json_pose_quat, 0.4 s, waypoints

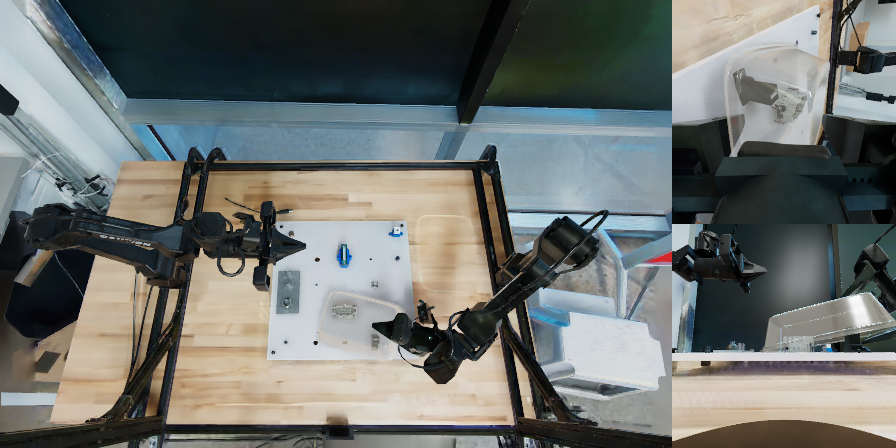R 355 142 87, 84 -27 -47, 45 -12 88, 79. Camera 464 279 1022, 0 -41 -91, -100 1 -1
{"arm": {"position": [0.355, 0.142, 0.087], "rotation": [0.421, 0.686, 0.514, 0.298], "gripper": 0.079}}

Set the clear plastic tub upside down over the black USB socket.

{"arm": {"position": [0.340, 0.147, 0.075], "rotation": [0.387, 0.705, 0.527, 0.277], "gripper": 0.080}}
